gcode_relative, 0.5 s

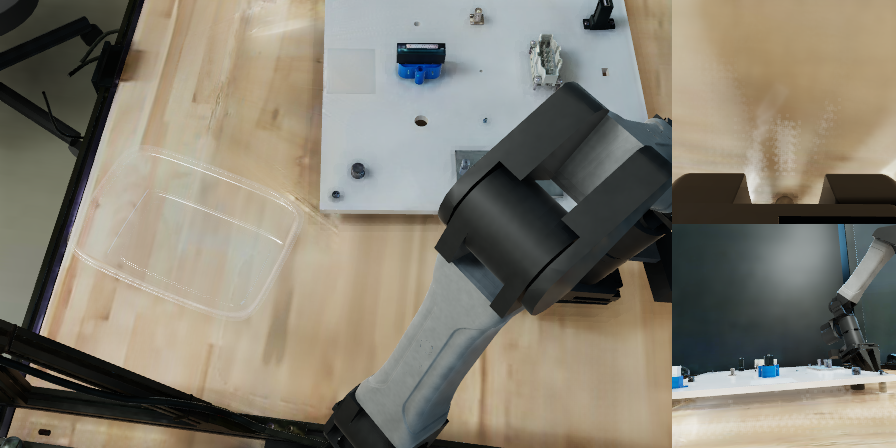R 203 -118 13, -8 34 -94, -97 -23 -1, 13. Camera -192 1 843, 48 7 -87, 14 -99 0

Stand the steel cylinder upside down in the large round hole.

G91 G1 X24.3 Y11.3 Z62.8 A-14.1 B-3.1 C11.8 S0.0
